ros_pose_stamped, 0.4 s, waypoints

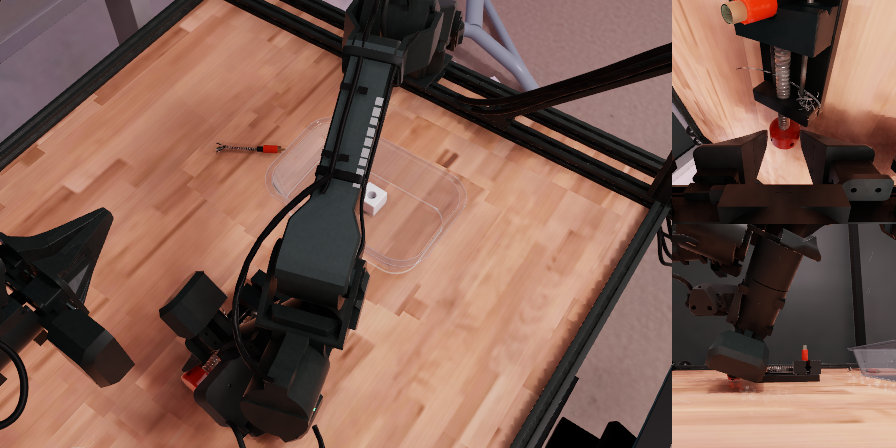R 532 56 28, 39 -55 -74, 2 80 -59, 34. Camera 690 336 740, -46 -32 -83, -57 82 0
pose: {position: {x: 0.5322, y: 0.0565, z: 0.0277}, orientation: {x: -0.051, y: 0.930, z: -0.308, w: 0.192}}
gripper: {position: 0.0343}

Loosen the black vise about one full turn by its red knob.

pose: {position: {x: 0.5325, y: 0.0523, z: 0.0297}, orientation: {x: -0.023, y: 0.968, z: -0.139, w: 0.210}}
gripper: {position: 0.0205}
